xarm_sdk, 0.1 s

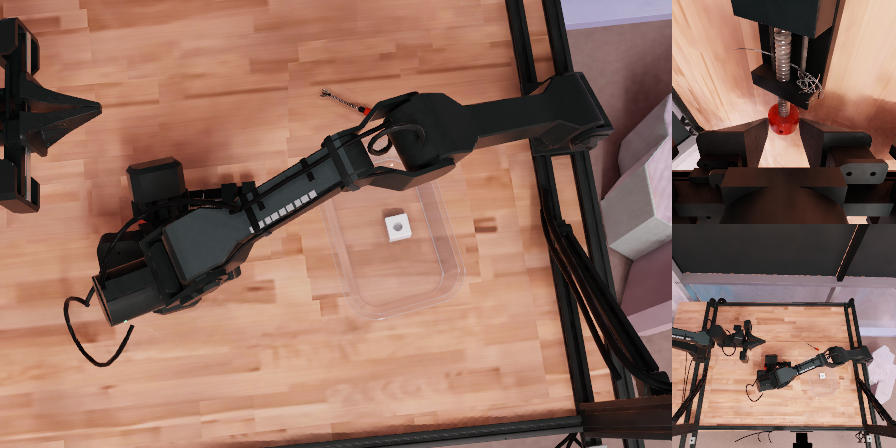R 536 61 29, 39 -54 -74, 2 81 -58, 32. Camera 336 342 1095, -3 -23 -97, -99 11 0
arm.set_servo_cartesian([535.6, 61.5, 28.9, -142.0, 18.9, -166.9])
arm.set_gripper_position(337)

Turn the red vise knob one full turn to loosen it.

arm.set_servo_cartesian([535.7, 59.4, 29.2, -154.6, 21.5, -170.9])
arm.set_gripper_position(228)
